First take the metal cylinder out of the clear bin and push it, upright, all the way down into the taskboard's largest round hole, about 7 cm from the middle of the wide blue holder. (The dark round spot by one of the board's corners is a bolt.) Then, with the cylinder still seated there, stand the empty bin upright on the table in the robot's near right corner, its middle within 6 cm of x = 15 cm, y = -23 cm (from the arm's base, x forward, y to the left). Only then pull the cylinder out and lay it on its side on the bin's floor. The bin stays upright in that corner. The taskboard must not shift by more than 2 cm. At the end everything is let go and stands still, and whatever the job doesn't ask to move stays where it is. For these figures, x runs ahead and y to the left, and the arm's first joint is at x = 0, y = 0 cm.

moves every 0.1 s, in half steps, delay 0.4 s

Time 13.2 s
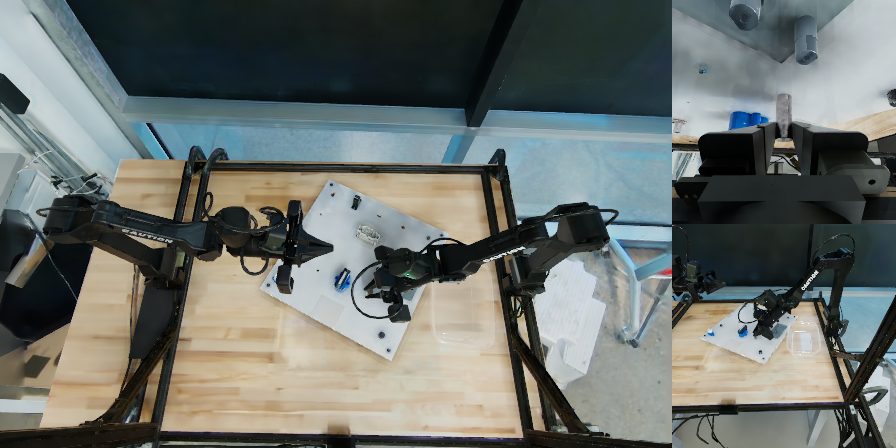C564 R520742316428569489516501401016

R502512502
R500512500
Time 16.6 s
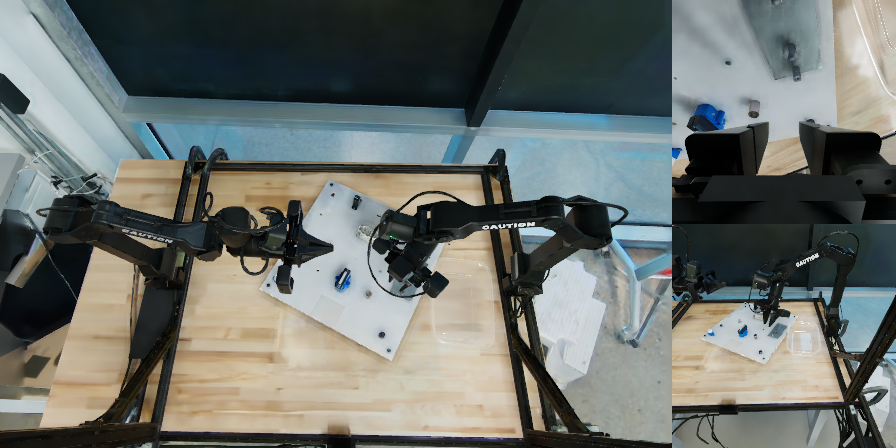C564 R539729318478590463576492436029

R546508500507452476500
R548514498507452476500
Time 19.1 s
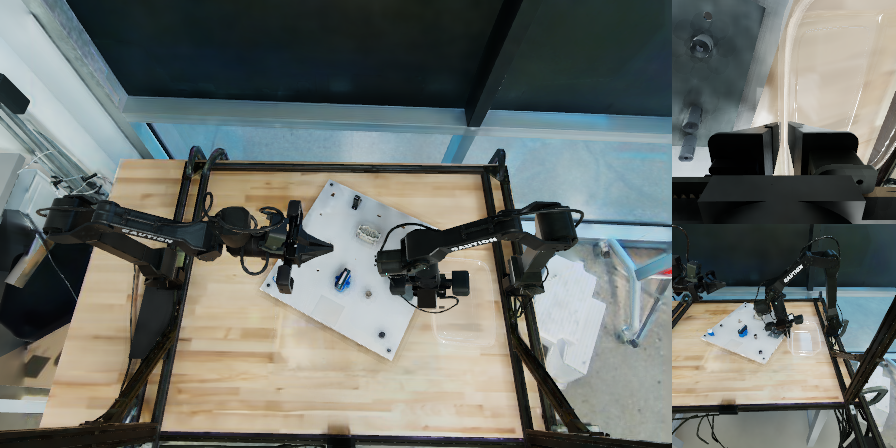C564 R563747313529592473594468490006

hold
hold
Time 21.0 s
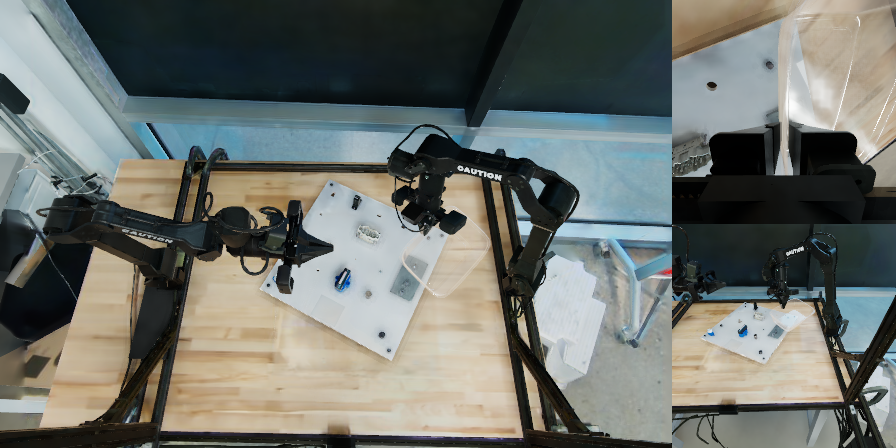C564 R558728357501592461561468427004

R538500586500556502497
R546498584500556502497
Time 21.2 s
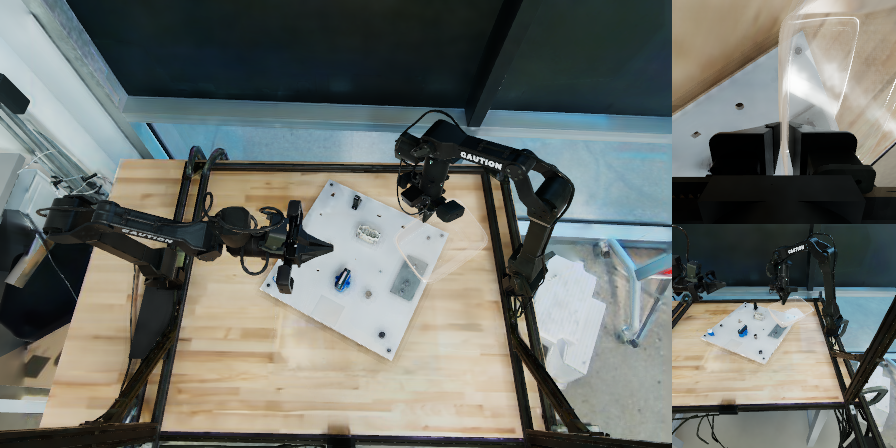C564 R559728366493592461545468417004

R562500579500556500497
R571500575500556500497
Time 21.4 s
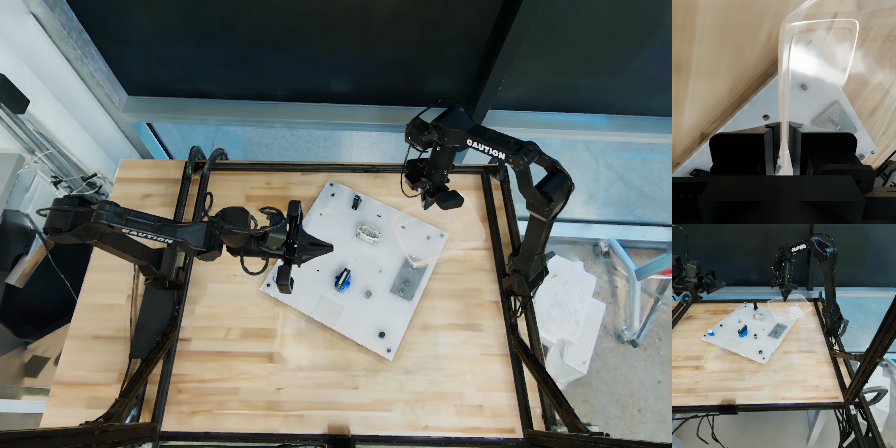C564 R562728375486592464528469409004

R579508575500554500497
R583516576500552500497
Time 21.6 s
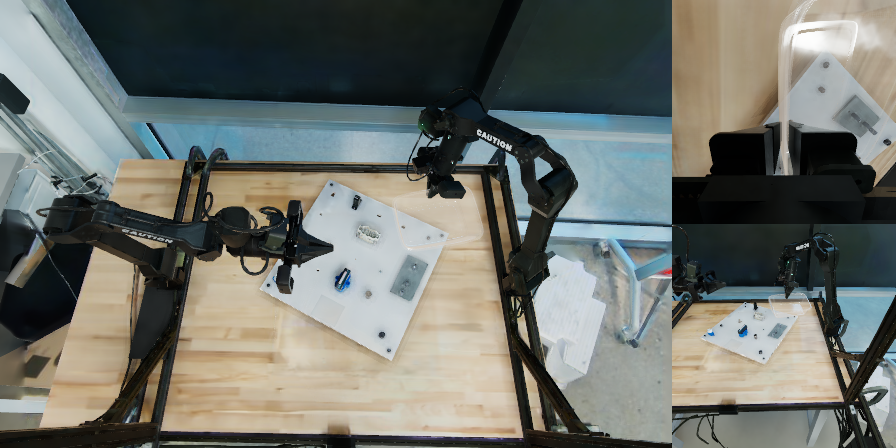C564 R566728383478592467510469406004

R563544557500540500497
R540566538500530500497
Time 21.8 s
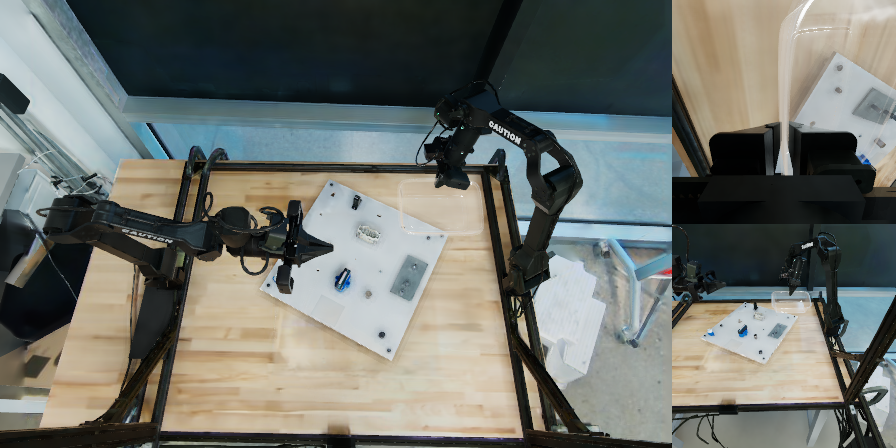C564 R574728391473592472491468406004

R517568517500514500497
R508560510
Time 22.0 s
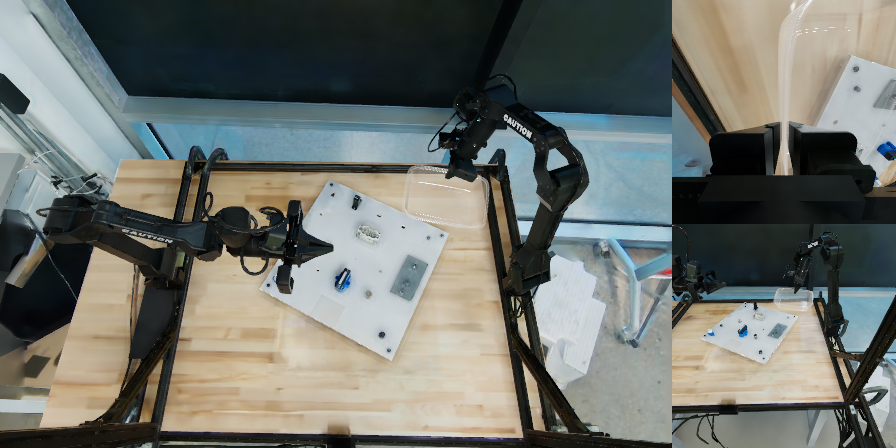C564 R582730398468592477474469409004

R504544506
R502534504
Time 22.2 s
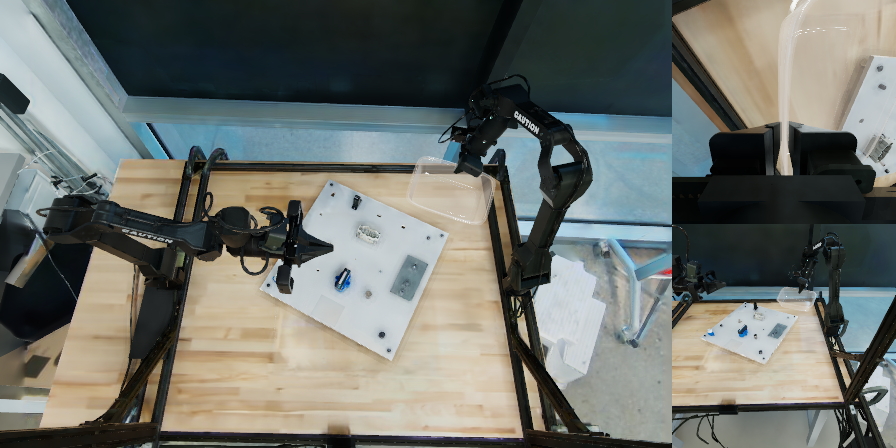C564 R586736402466592481464469412004

R500516502
R500508500
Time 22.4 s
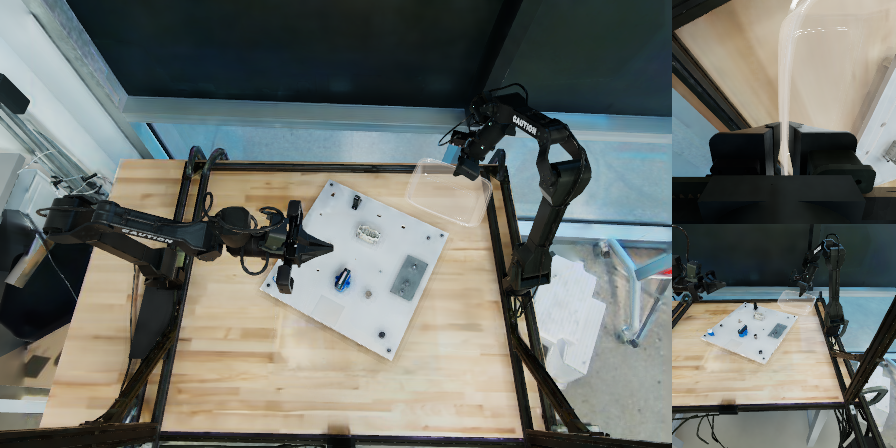C564 R588742404465592483462469413004

hold
hold
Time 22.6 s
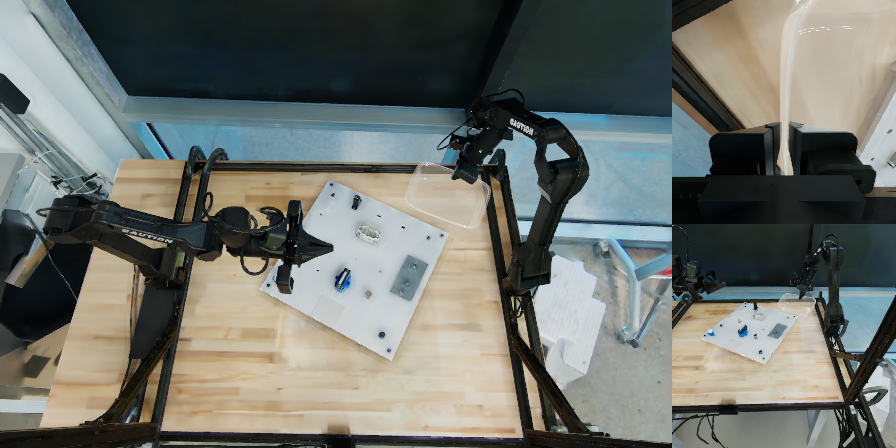C564 R588745404464592482462469413005

R502502498500500500532
R502502498500500500532
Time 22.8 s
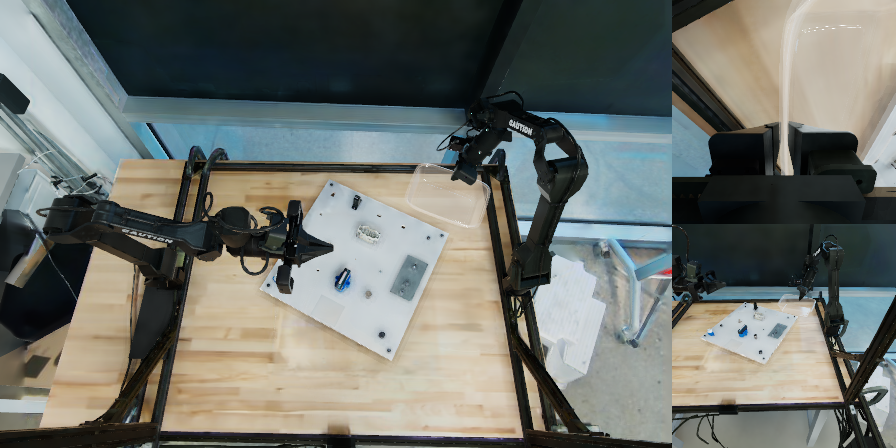C564 R588746404464592482462468413005

R500500500500500500525
R500500500500500500507
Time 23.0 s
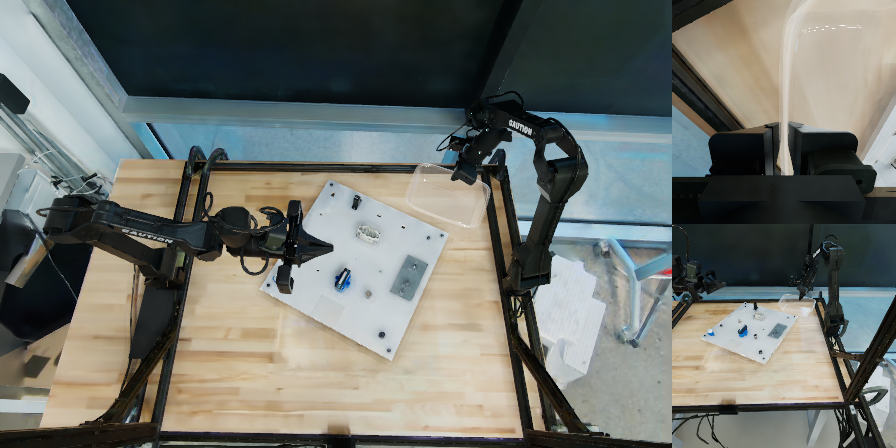C564 R588746404464592482462468413005

hold
hold
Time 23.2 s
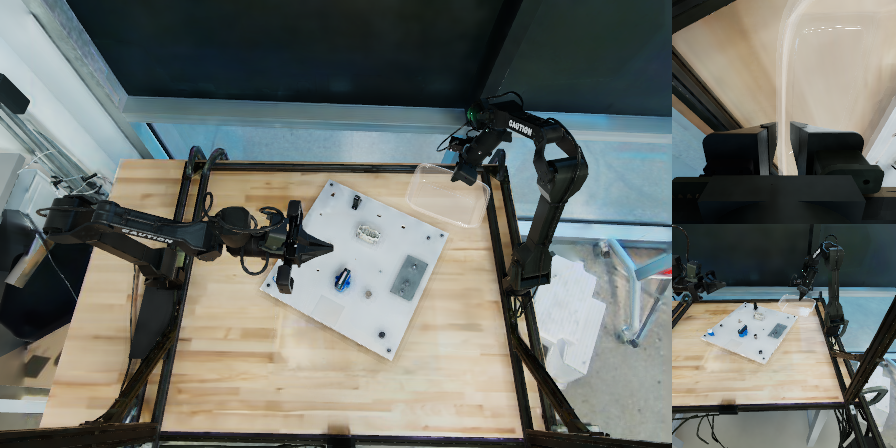C564 R588747404465592482462469413029

hold
R508478504
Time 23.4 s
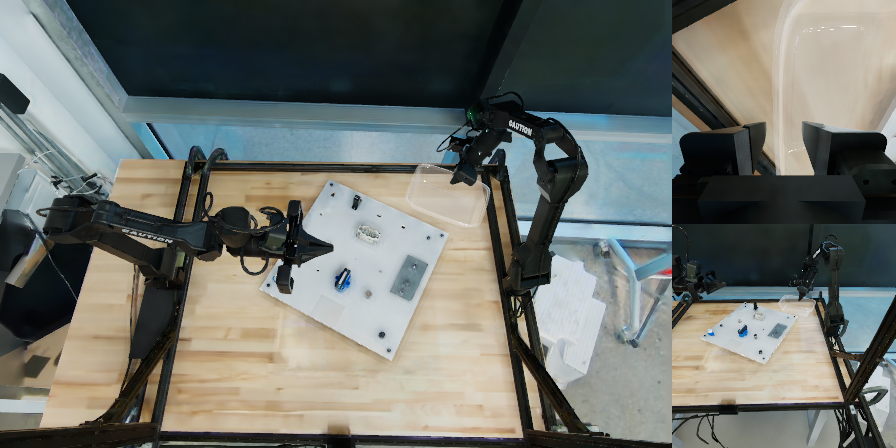C564 R588746404465592482462469413035

R516456507
R518426501502498504500
R514410489504496506500
R474438449509494512500
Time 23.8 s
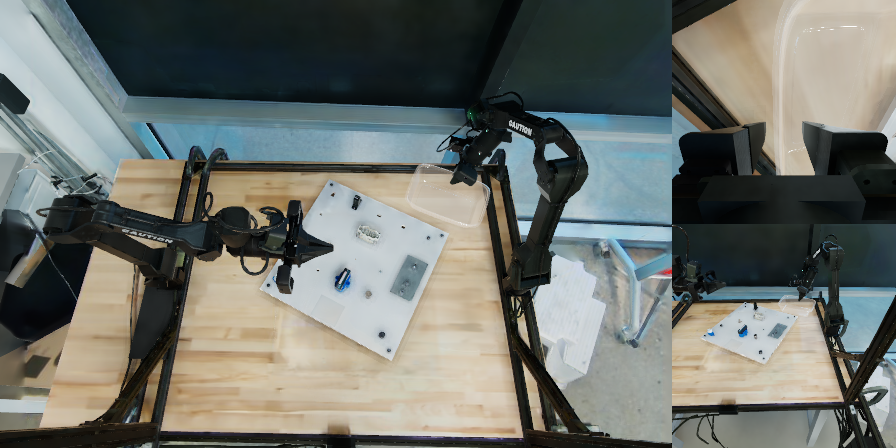C564 R588746404465592483462469413035

R436476411511490514500
R415498394513488517500
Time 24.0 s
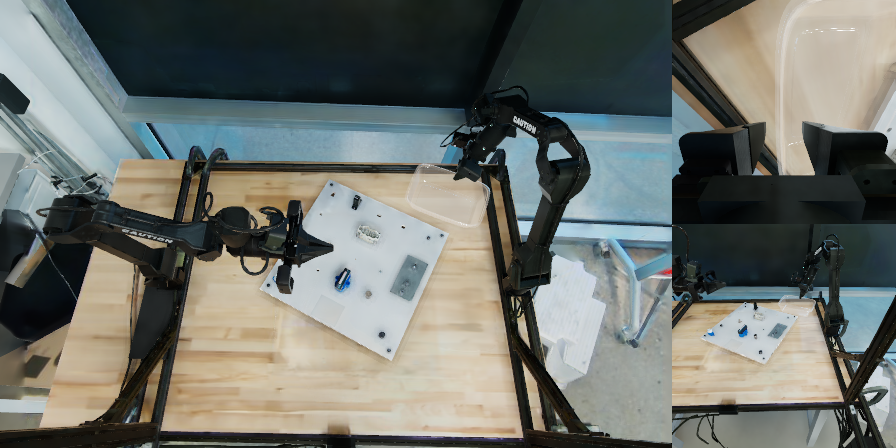C564 R590739405464592483463469413035

R415498396515488519500
R417498396515488521500
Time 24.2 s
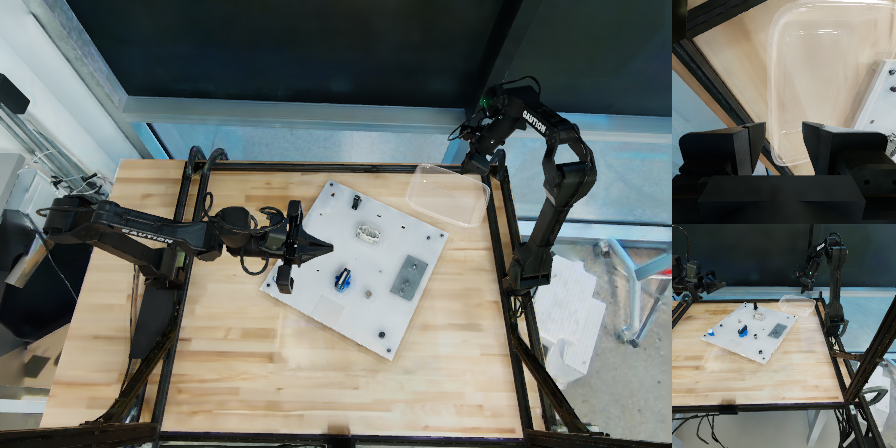C564 R590732402463591484465470412035

R415498396515486521500
R415498396515486521500
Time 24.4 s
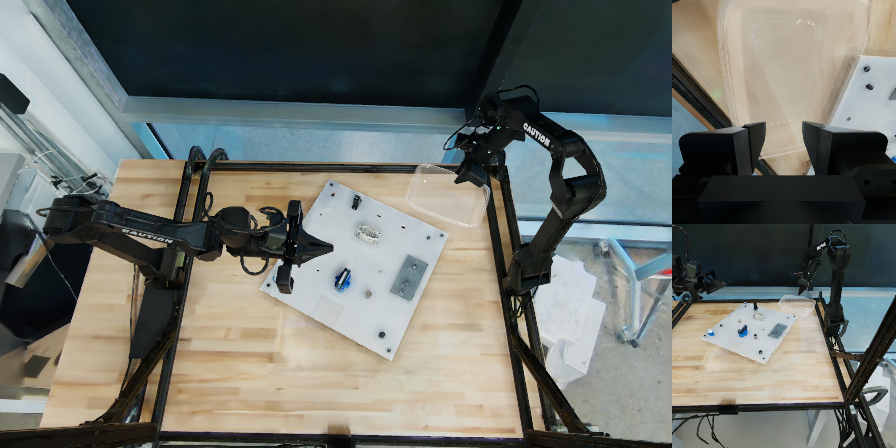C564 R583730392459590485470471409035

R415498396515486521500
R415496396515486523500
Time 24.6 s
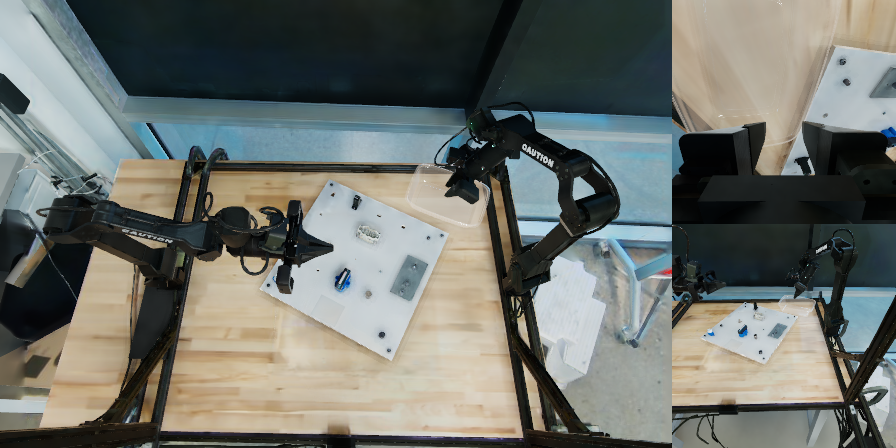C564 R572730379452587489477475406035

R417494396515488523500
R417494394515488521500
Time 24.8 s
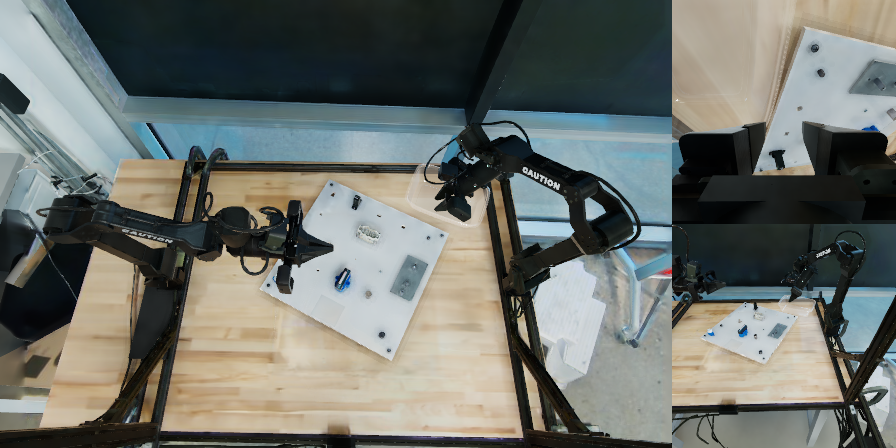C564 R564730368446584491484479404035

R415494396515488519500
R417494398515488519500
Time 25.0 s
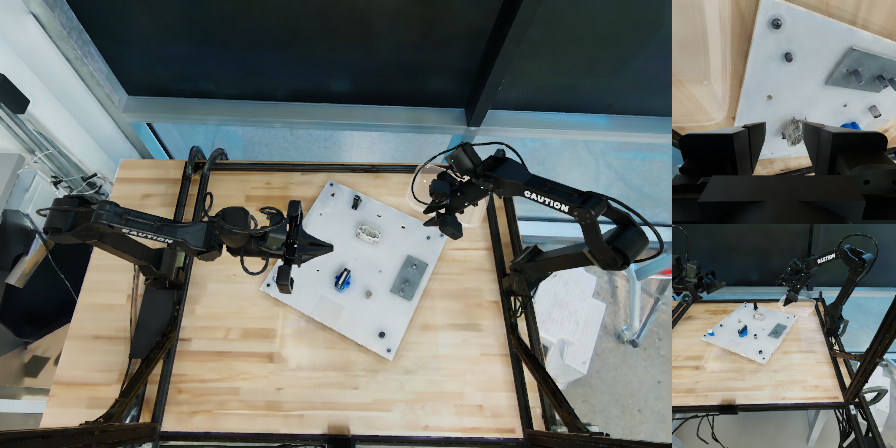C564 R555729358440579492490483402035

R419494399513490517500
R430510413509492516500
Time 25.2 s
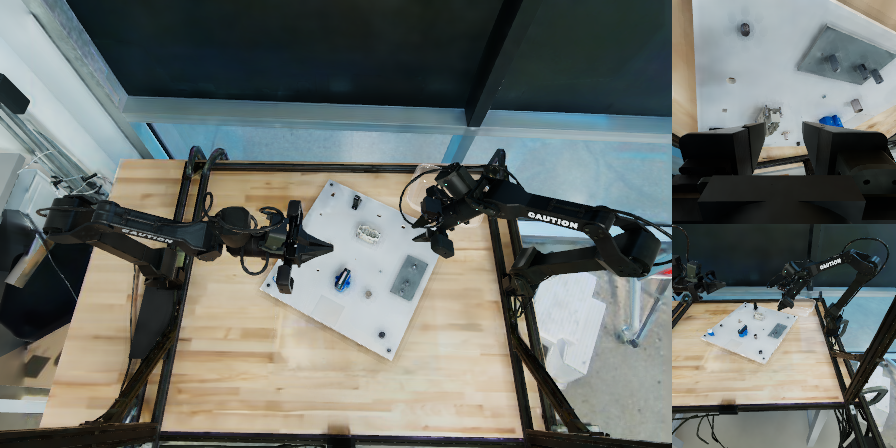C564 R547729347434575494495488401035

R439524425507494512500
R458540446504496508500
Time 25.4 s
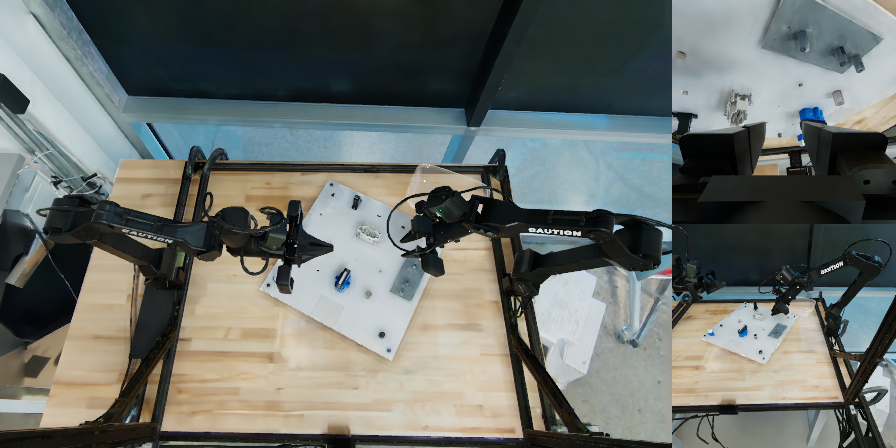C564 R540728339431572494500492400035

R468548459504498506500
R483544481
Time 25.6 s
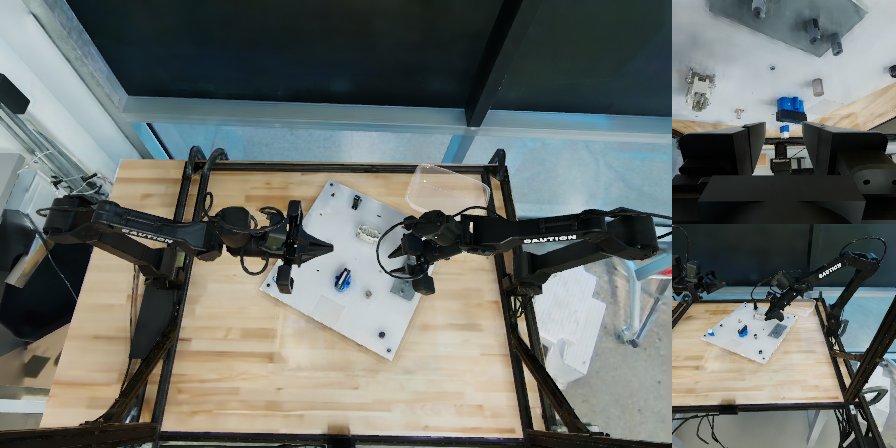C564 R532728329427568495504496400035

R487536487
R496520494
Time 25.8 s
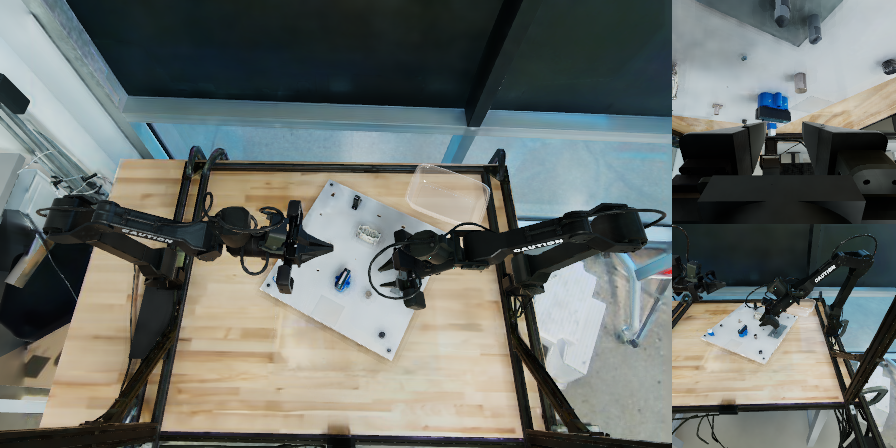C564 R526732320424565494507499400035

R500508498
hold
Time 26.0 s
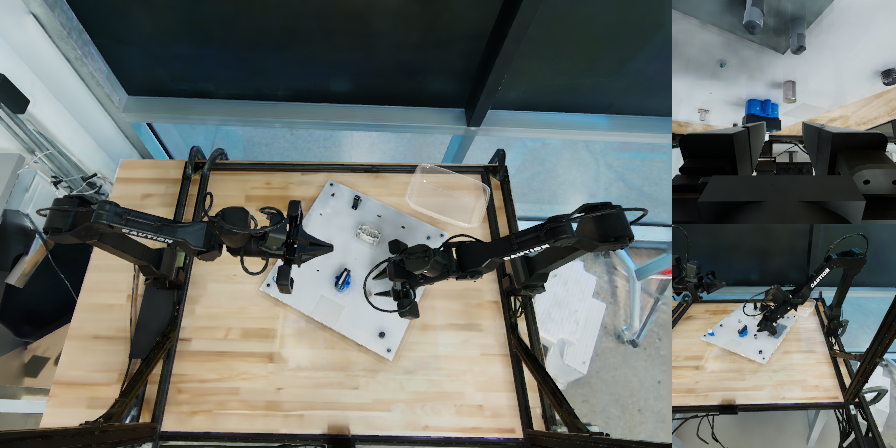C564 R524737317423564495507500400035

hold
hold
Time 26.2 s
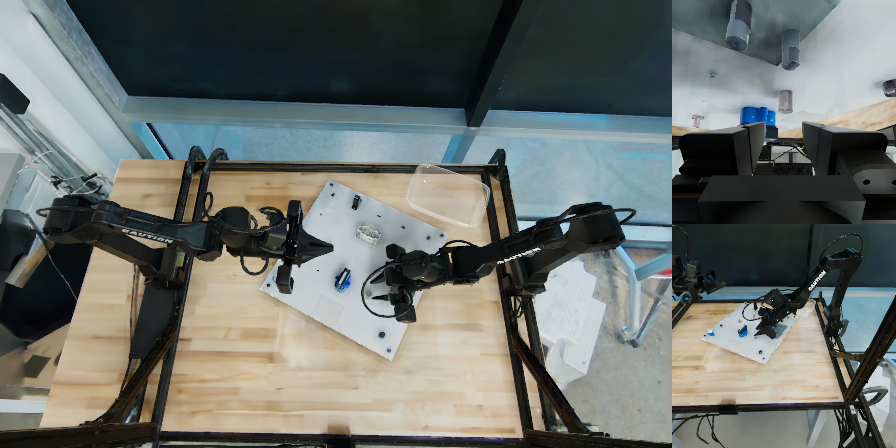C564 R523740317423564495507500400035

hold
R490516500
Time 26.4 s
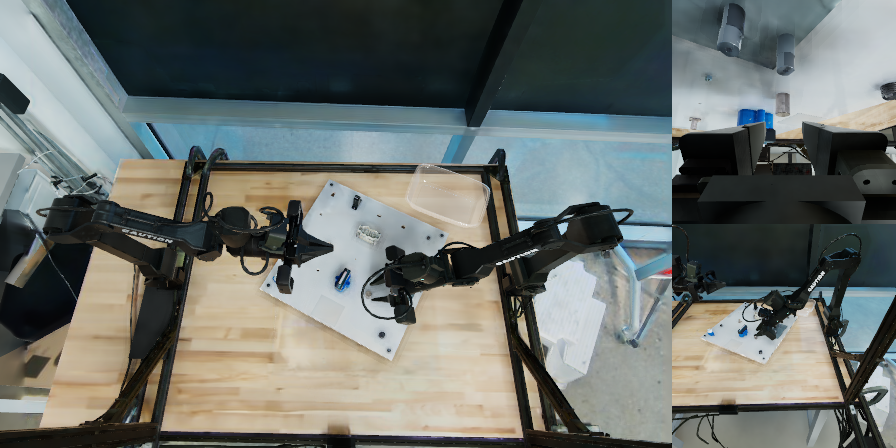C564 R523740317423564495507500400035

R480532499
R482534499
R486526499
R492512500498498500465
R496502500498498500465
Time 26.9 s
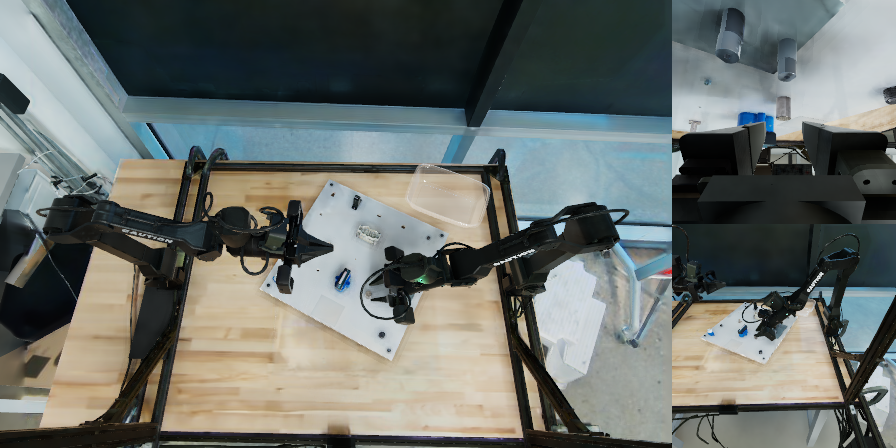C564 R522743317424564495507500400035

R498498500500500500477
R500500500502500500485
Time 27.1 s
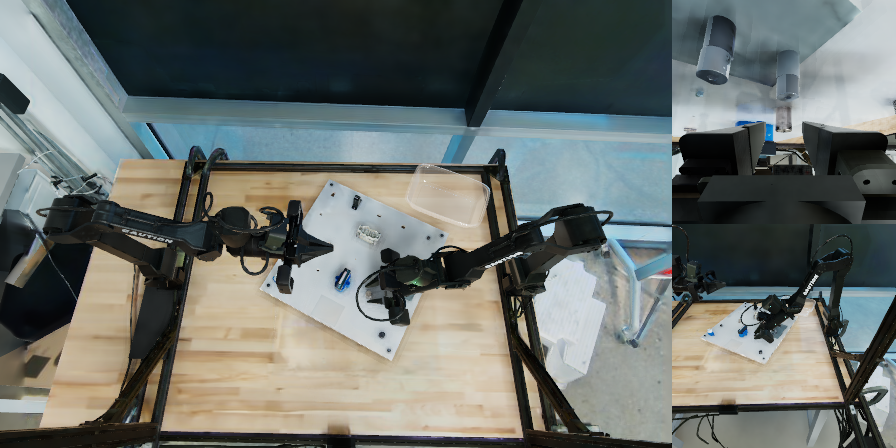C564 R520746317424564495507500400035

R500500500500500500485
R500500500500500500485
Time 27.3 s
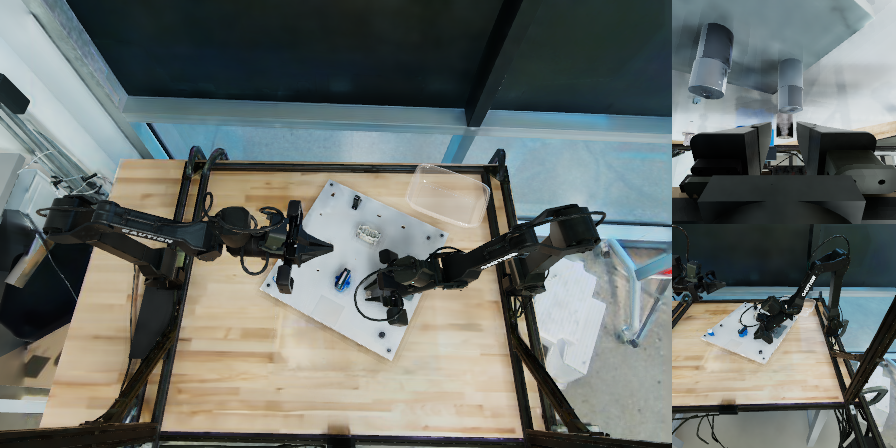C564 R520747317424564494507499400016

hold
hold
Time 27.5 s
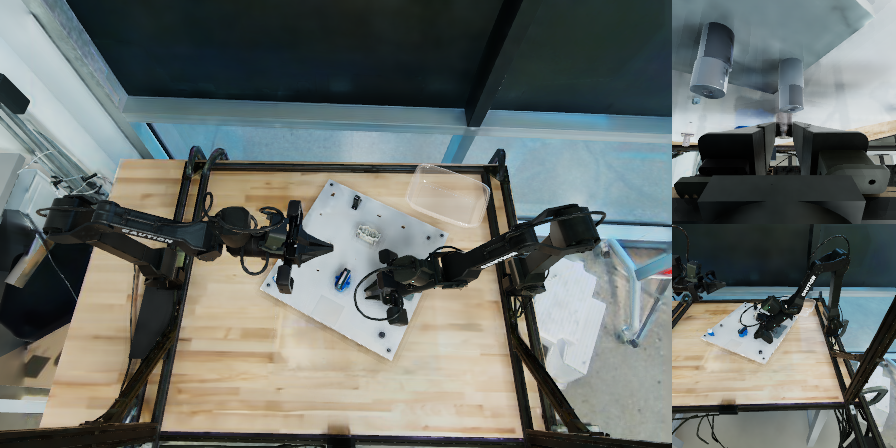C564 R520747317424564494507499400016

hold
hold
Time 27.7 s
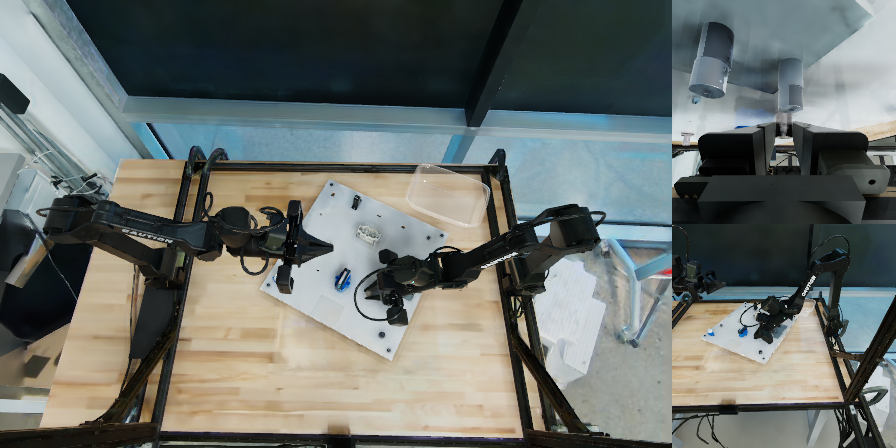C564 R520747317424564494507500400016

R500486500
R500472500
R498462500
R498462502
R500446502500502498490
R502432504
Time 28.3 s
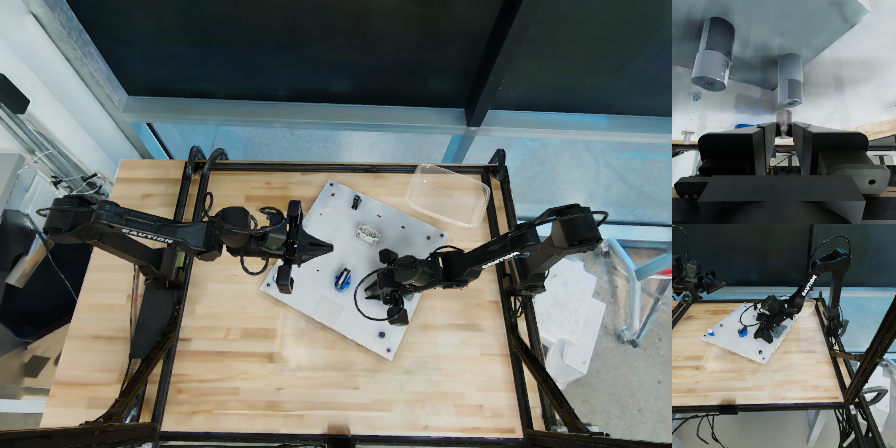C564 R520744317424565494507500400016

R531438533497504484490
R557452562495508472490
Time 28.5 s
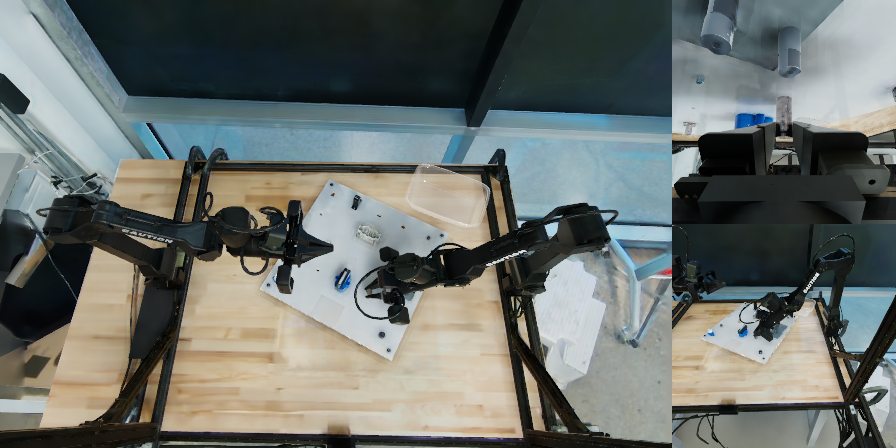C564 R520741317424565494507500400016

R578476583492512462490
R590496588492512456490
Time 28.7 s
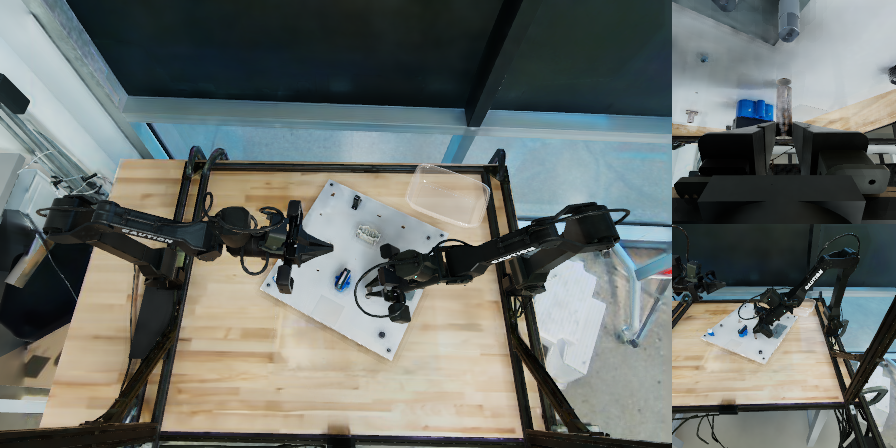C564 R520734317425565495507500400016

R590502592492514452490
R590502590492516450490
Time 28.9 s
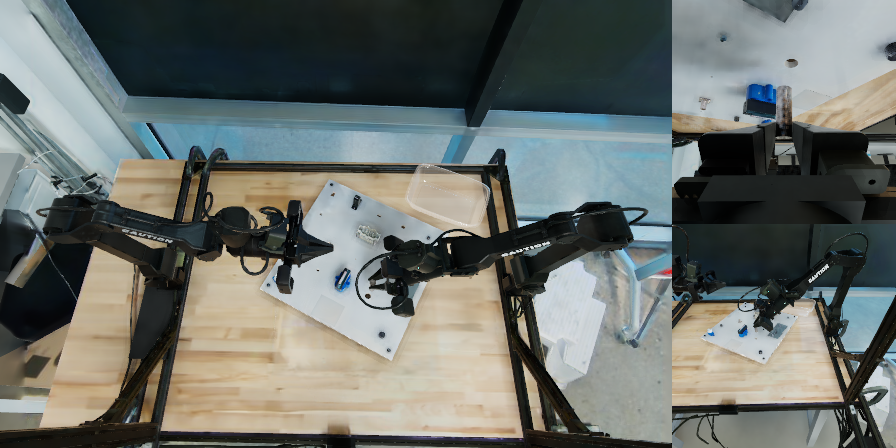C564 R524730321428570496504498400016

R588502586492516450490
R586502584492516450490
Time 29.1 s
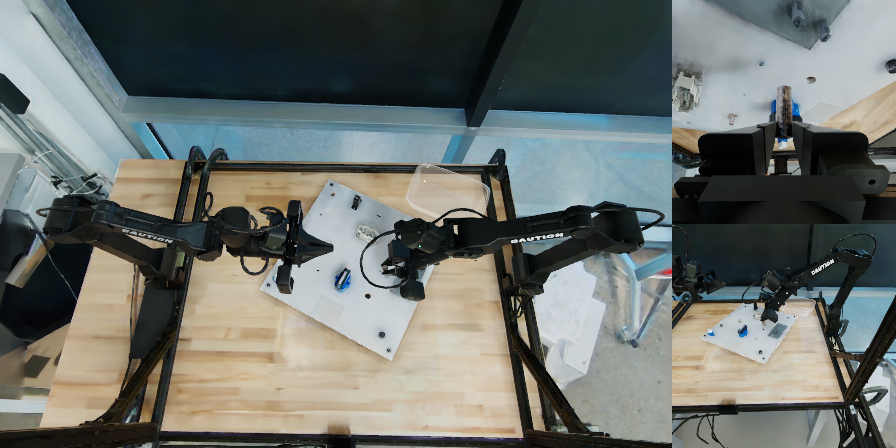C564 R534728332442581497498495400016

R586500584492514450490
R586500586490514448490
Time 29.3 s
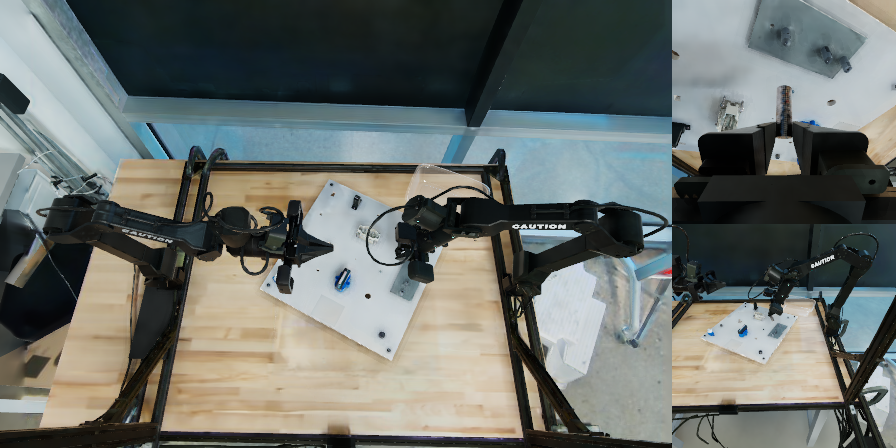C564 R543728342457590497491493401016

R588500586490516448490
R590498588492516450490
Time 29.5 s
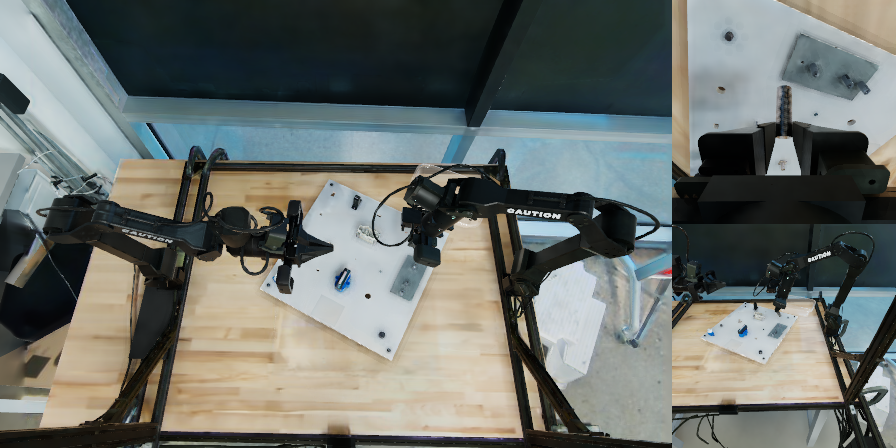C564 R552729350473596496484491402016

R592502590492514452490
R590508590492514452490
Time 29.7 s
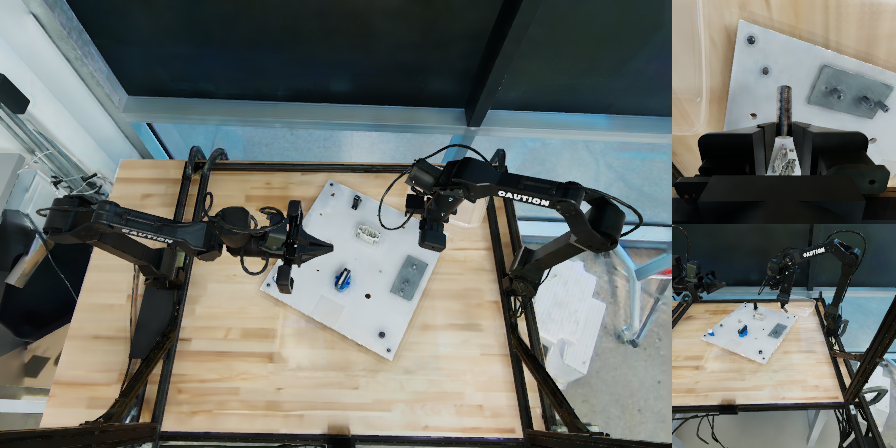C564 R561729359490599494478492403016

R571538573492512458490
R557566556495510466490
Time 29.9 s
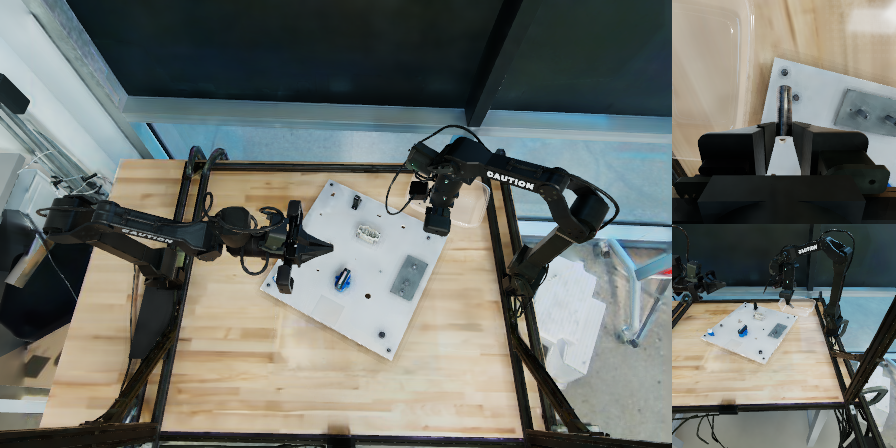C564 R569729368507599491471493405016

R533580531495506476490
R515578515497504486490
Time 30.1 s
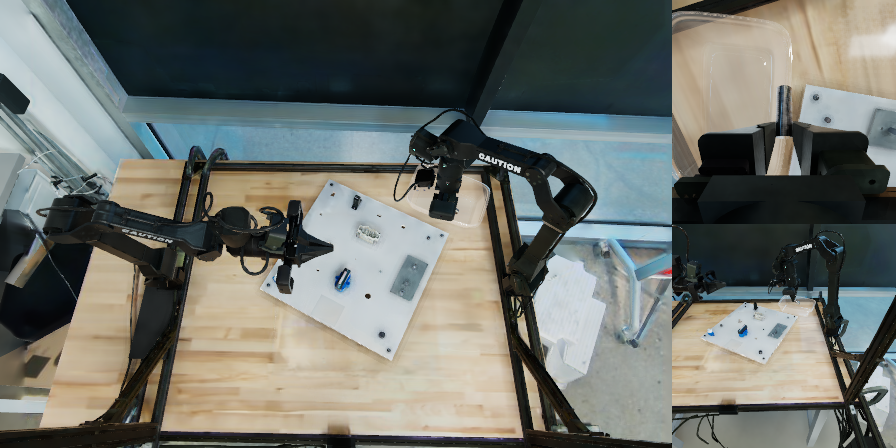C564 R578730377522597487466496406016

R506566506500502494490
R504554506
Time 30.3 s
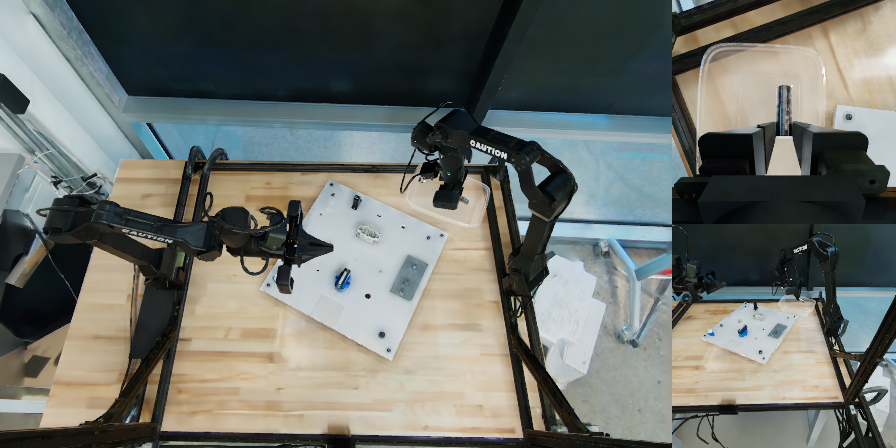C564 R583734382532594485463498407016

R502540506
R502528504
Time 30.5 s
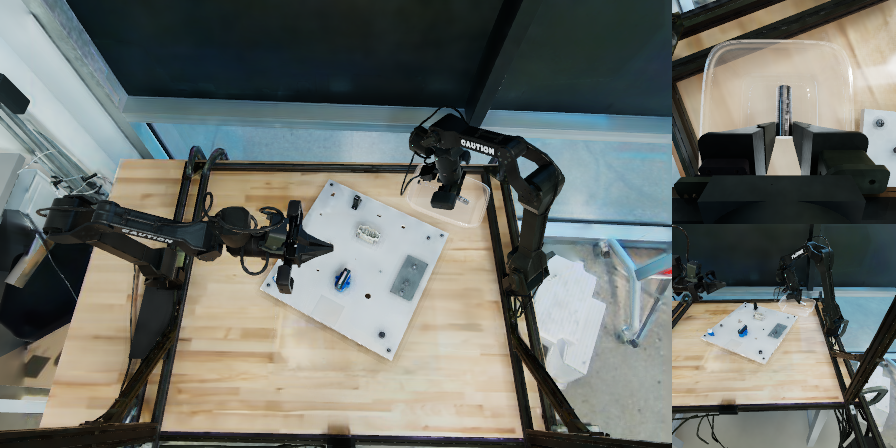C564 R586744385539591483461500408016

R502512502
hold
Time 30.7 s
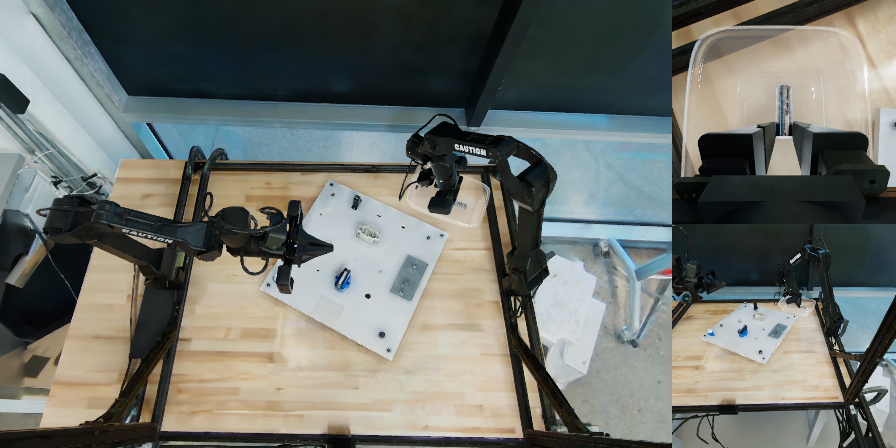C564 R586750386539591483460500408016

hold
hold
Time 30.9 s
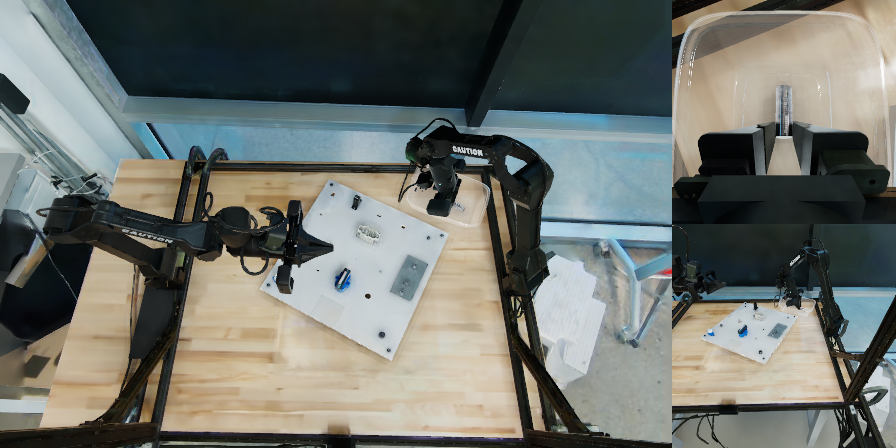C564 R587753386539591483460500408016

hold
hold
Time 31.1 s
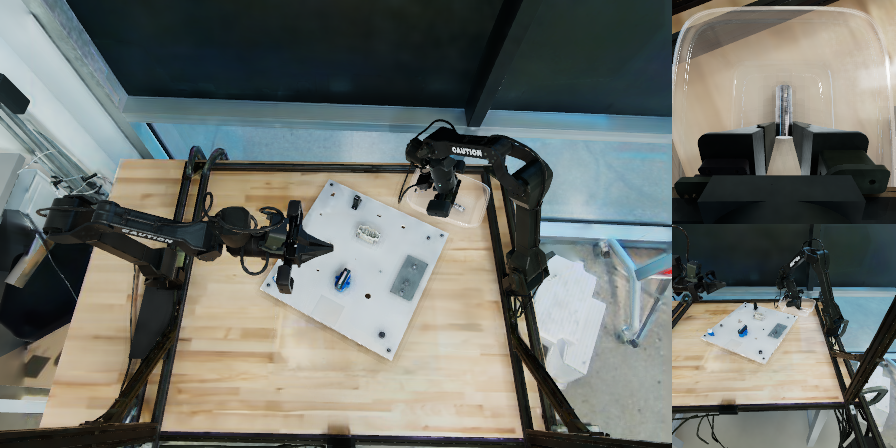C564 R587753386539591483460500408016

R500502498500500500515
R500500500500500500515
R500500498500500500513
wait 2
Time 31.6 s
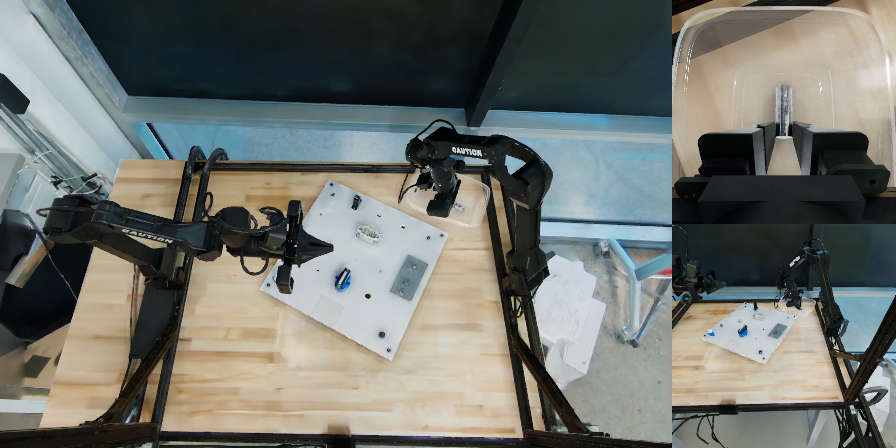C564 R587753386539591483460500408017

hold
hold
